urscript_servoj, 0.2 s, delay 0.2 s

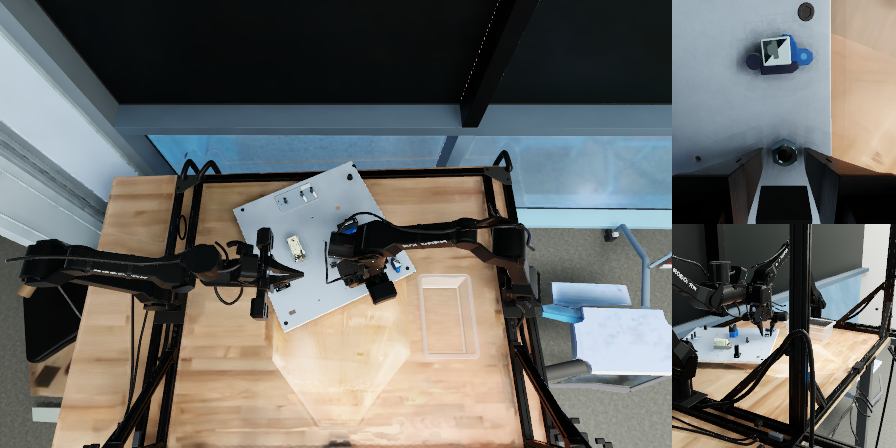R joints -9 117 85 -58 -3 -28, 375 -52 44, 2 5 -100, -33 94 4, 32. Camera 433 229 1079, 3 -38 -92, -100 0 -3
servoj([-0.1589, 2.0405, 1.4815, -1.0081, -0.0533, -0.4927])
rq_move(154)

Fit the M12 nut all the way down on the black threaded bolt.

servoj([-0.1612, 1.9943, 1.5470, -1.1223, -0.0523, -0.4943])
rq_move(126)
